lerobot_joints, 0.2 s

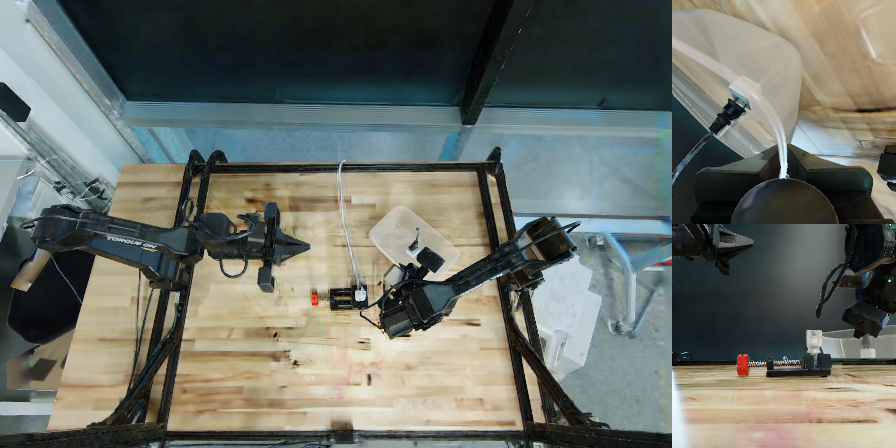R joints 23 106 64 -59 49 60, 310 -12 82, 18 -74 -64, 60 60 -53, 5. Camera 468 305 1019, 1 -43 -90, -100 -1 -1
{"j1.pos": 22.6, "j2.pos": 105.8, "j3.pos": 64.5, "j4.pos": -59.1, "j5.pos": 49.2, "j6.pos": 60.1, "grip.pos": 7}

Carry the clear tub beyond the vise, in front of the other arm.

{"j1.pos": 25.5, "j2.pos": 103.6, "j3.pos": 69.6, "j4.pos": -60.0, "j5.pos": 49.9, "j6.pos": 51.4, "grip.pos": 0}
